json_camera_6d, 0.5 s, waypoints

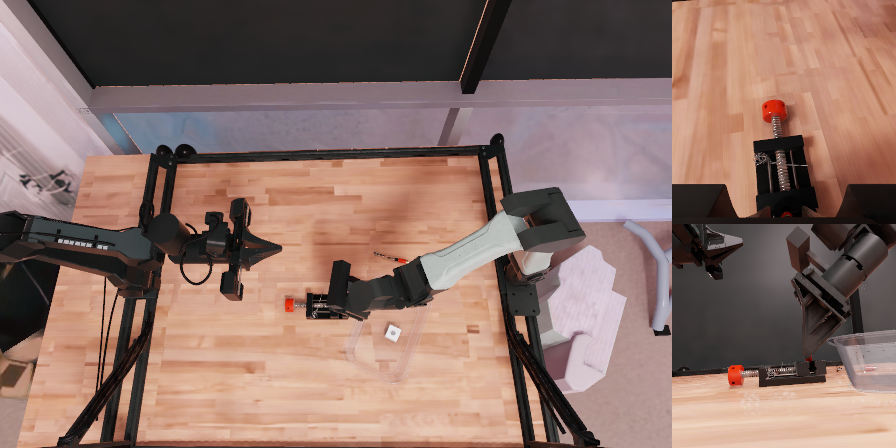R 12 182 1037, -73 15 67, 16 -91 38, 27. Camera 1072, -1 -40 -92
{"arm": {"position": [0.012, 0.182, 1.037], "rotation": [-0.664, -0.380, -0.644, 0.158, -0.913, 0.376], "gripper": 0.027}}

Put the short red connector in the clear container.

{"arm": {"position": [0.008, 0.183, 1.035], "rotation": [-0.656, -0.389, -0.647, 0.151, -0.907, 0.392], "gripper": 0.027}}
